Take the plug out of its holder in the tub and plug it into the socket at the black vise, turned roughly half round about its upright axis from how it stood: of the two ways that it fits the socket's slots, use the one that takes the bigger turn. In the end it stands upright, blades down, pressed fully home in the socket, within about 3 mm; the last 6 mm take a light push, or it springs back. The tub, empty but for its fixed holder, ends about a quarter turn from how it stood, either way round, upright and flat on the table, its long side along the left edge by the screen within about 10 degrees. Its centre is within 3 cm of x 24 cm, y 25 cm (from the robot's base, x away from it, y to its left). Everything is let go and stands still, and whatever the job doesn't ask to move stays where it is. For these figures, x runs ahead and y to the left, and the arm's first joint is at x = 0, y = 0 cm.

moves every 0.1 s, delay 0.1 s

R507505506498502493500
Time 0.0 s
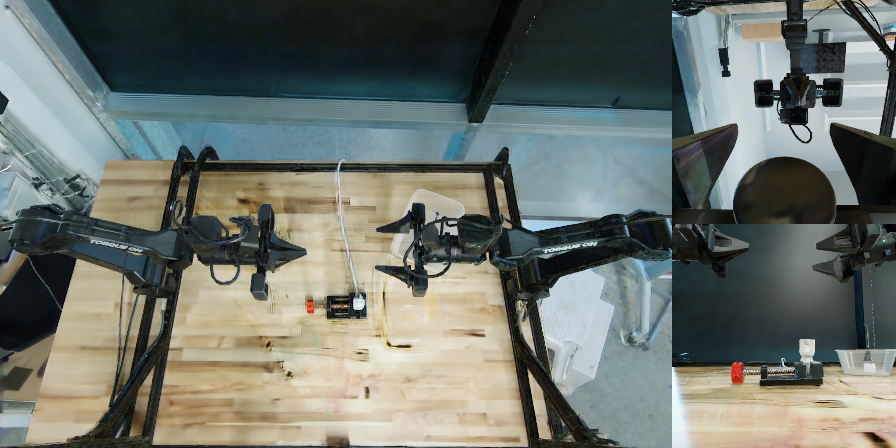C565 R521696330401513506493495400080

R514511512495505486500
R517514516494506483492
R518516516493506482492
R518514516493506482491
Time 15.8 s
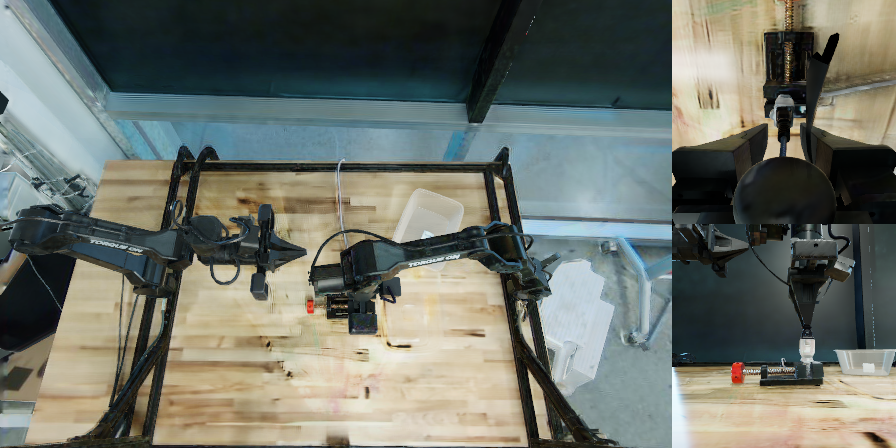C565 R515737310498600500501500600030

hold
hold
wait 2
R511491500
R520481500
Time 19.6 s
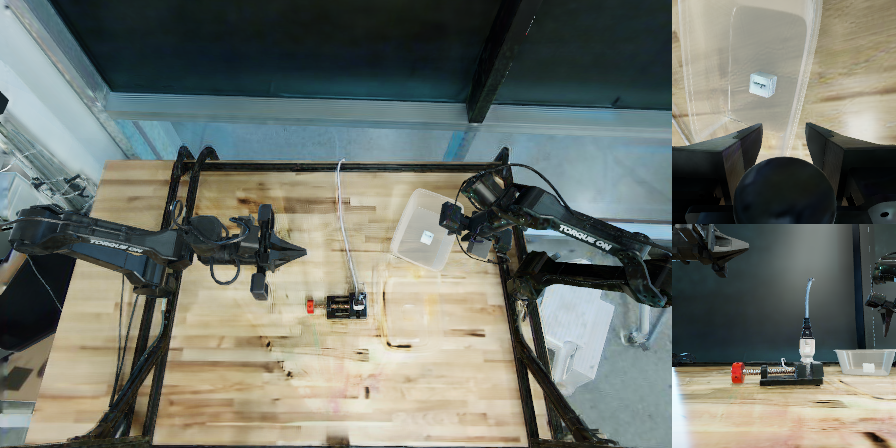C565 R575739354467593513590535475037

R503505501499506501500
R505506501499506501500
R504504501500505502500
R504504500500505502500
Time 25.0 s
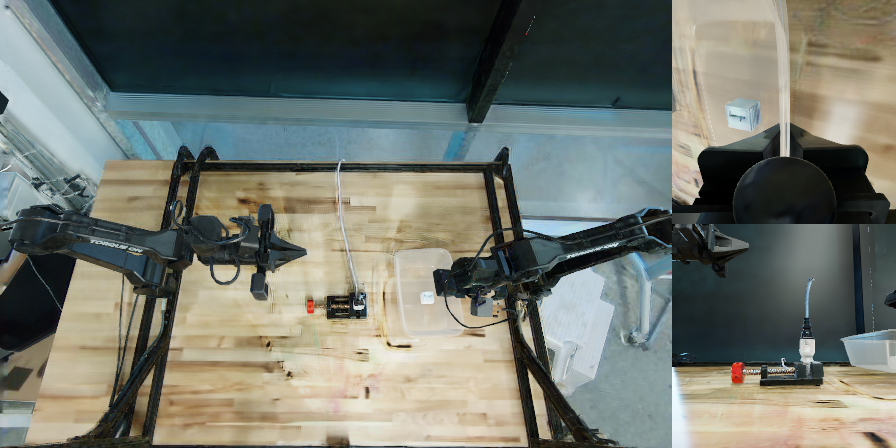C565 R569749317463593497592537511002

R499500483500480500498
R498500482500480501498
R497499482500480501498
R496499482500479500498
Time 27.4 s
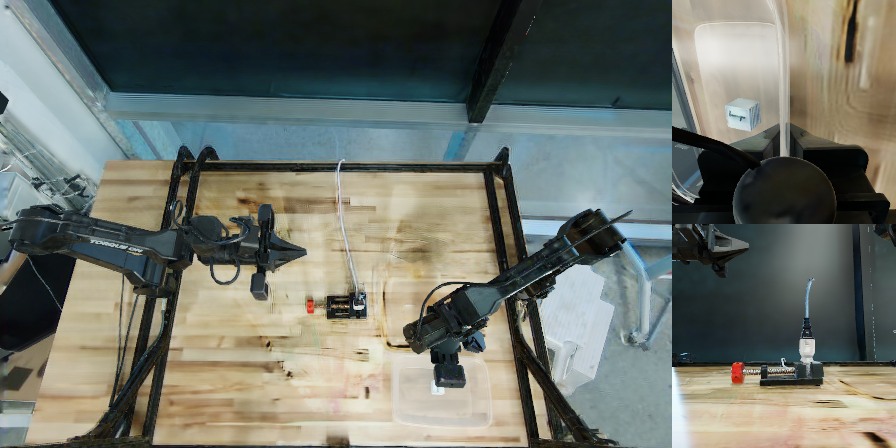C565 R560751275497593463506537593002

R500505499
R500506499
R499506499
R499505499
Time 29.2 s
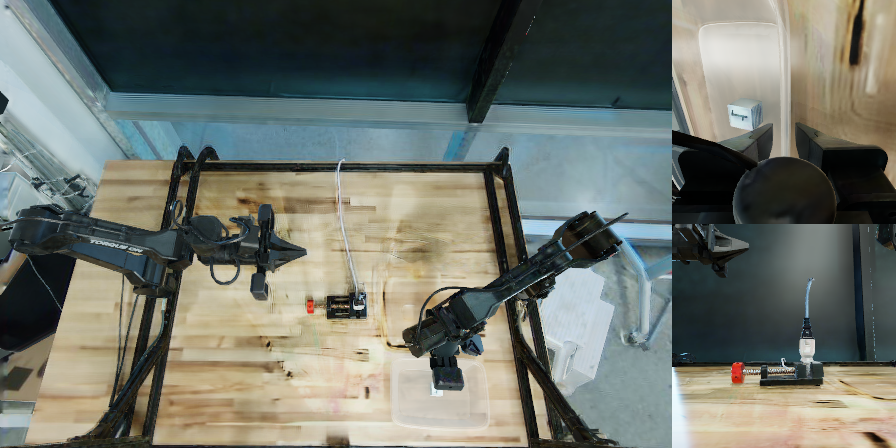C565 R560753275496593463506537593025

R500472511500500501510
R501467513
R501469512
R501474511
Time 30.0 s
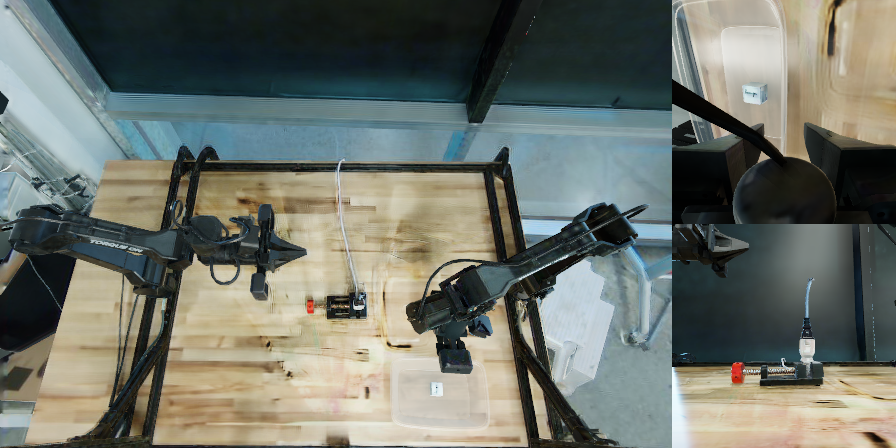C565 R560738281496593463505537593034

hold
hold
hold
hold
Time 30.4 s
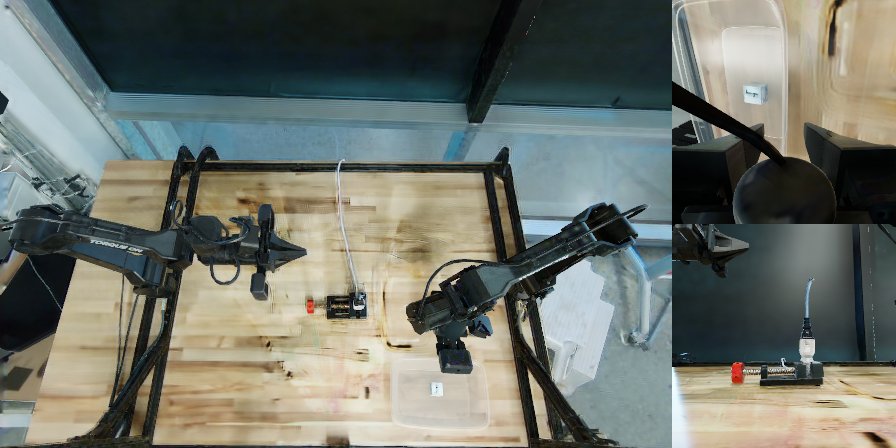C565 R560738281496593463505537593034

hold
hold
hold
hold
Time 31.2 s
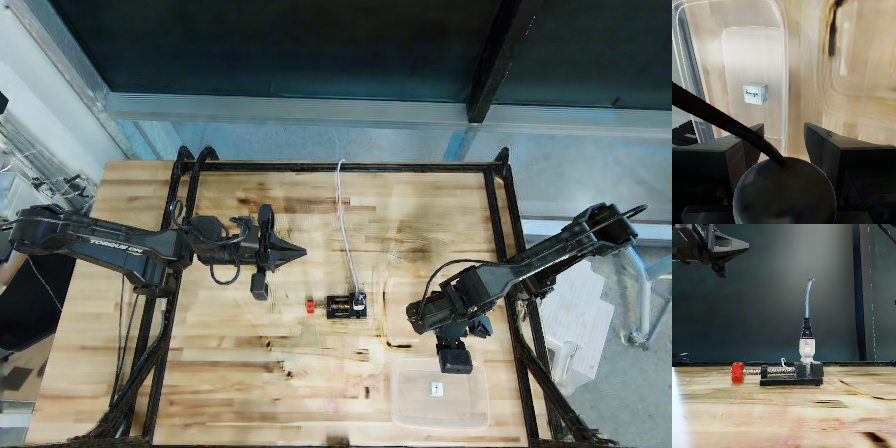C565 R560738281496593463505537593034

done
